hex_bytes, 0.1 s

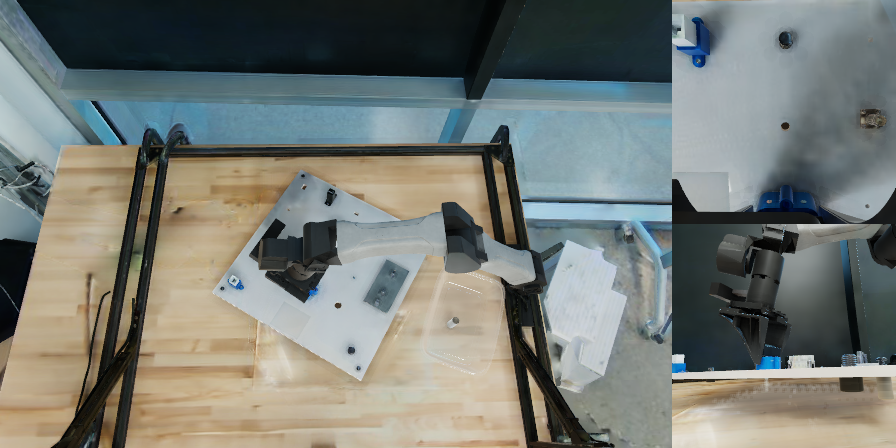R -47 1003 275, -26 96 8, 51 6 86, 53. Camera 1071, 1 92 39, 100 -1 0

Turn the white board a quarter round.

83B7E27F585180072CD12
